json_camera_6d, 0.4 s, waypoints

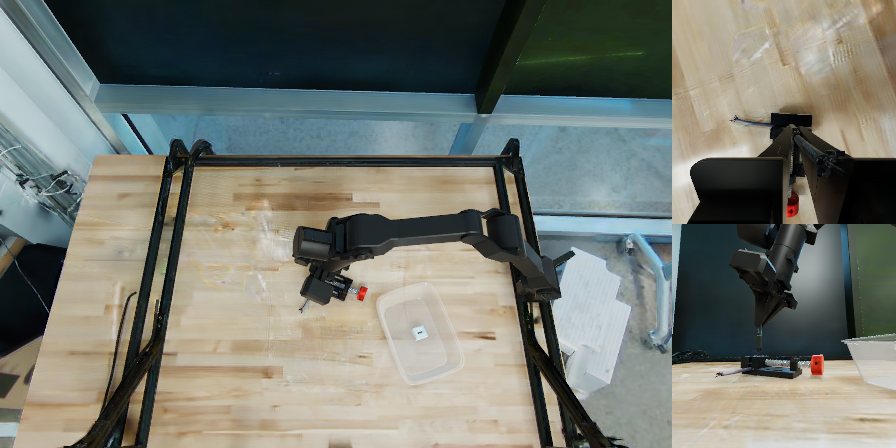R -41 97 985, -37 28 89, 33 -85 40, 5. Camera 1039, 0 -42 -91
{"arm": {"position": [-0.041, 0.097, 0.985], "rotation": [-0.869, -0.441, -0.226, 0.328, -0.854, 0.403], "gripper": 0.005}}

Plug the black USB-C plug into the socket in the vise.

{"arm": {"position": [-0.039, 0.096, 0.983], "rotation": [-0.872, -0.432, -0.229, 0.319, -0.858, 0.404], "gripper": 0.044}}
